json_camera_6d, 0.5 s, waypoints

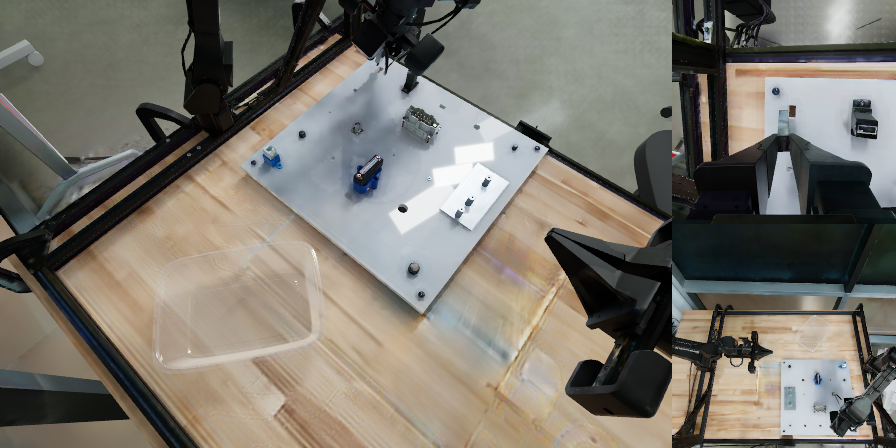R 85 -319 662, -9 9 99, 73 68 0, 10. Camera 536, 0 -45 -89
{"arm": {"position": [0.085, -0.319, 0.662], "rotation": [0.675, -0.727, 0.127, 0.732, 0.681, 0.001], "gripper": 0.010}}

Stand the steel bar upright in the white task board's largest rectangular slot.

{"arm": {"position": [0.089, -0.315, 0.683], "rotation": [0.678, -0.724, 0.126, 0.730, 0.683, -0.002], "gripper": 0.000}}
